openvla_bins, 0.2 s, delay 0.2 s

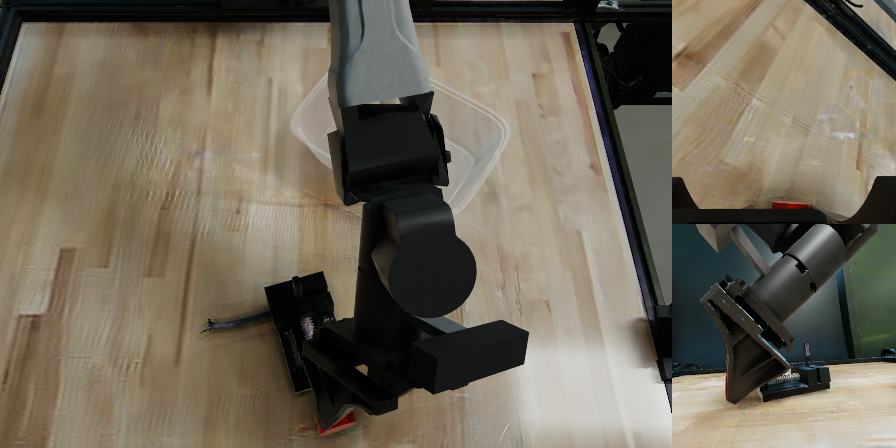R 10 165 540, -7 97 23, -81 8 -57, 48. Camera 584, 0 -45 -89

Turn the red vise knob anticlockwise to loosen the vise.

128 130 131 127 123 128 146
